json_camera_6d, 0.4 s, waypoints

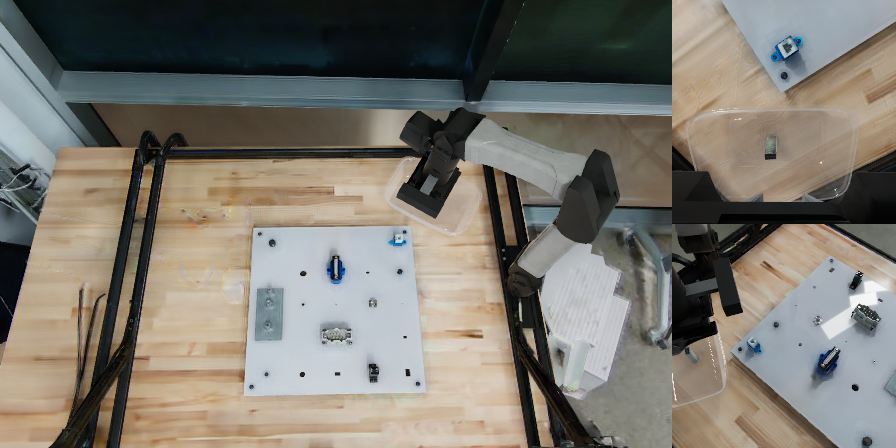R 227 -102 1072, -6 40 91, -85 -49 17, 39. Camera 1065, 2 -41 -91
{"arm": {"position": [0.227, -0.102, 1.072], "rotation": [-0.517, 0.771, -0.371, -0.854, -0.493, 0.165], "gripper": 0.039}}

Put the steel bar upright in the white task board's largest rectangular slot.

{"arm": {"position": [0.235, -0.099, 1.085], "rotation": [-0.499, 0.790, -0.356, -0.867, -0.459, 0.195], "gripper": 0.038}}
